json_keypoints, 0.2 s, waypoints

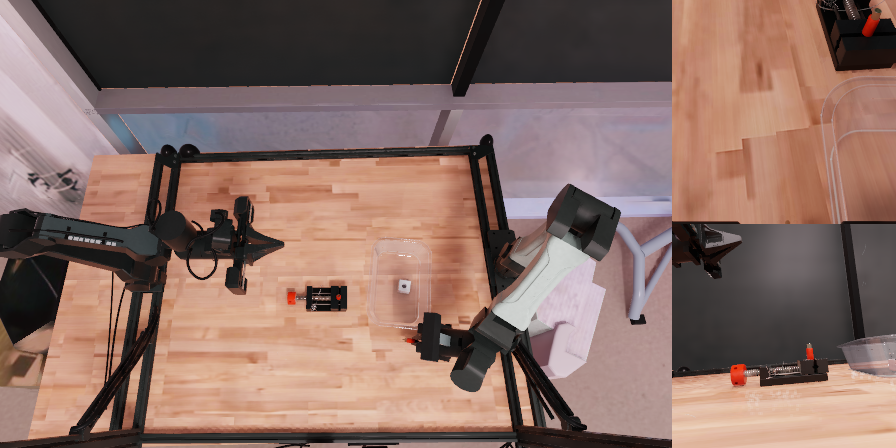R 245 180 41, 74 -17 -65, -16 -98 8, 9. Camera 439 315 1065, -1 -39 -92, -100 2 0
{"arm": {"points": [156.2, 200.5, 118.2, 247.7, 193.9, 39.6, 243.2, 165.7, 41.8]}}

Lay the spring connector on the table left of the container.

{"arm": {"points": [163.0, 212.2, 101.3, 262.2, 202.4, 33.7, 258.5, 182.8, 34.1]}}
